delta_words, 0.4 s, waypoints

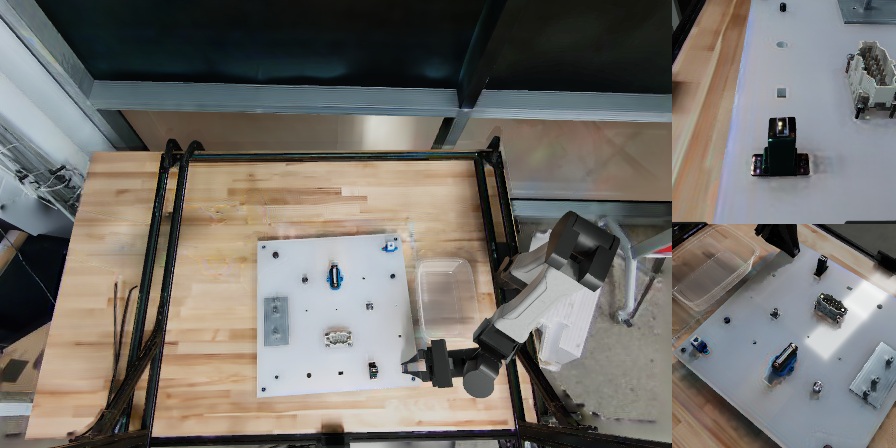R 185 1021 46, -90 44 -6, -7 0 100, 13. Camera 1065, 2 93 37, 100 -2 0

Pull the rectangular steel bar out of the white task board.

R left 1 up 31 near 1 tipnear 4 tipleft 2 close 13
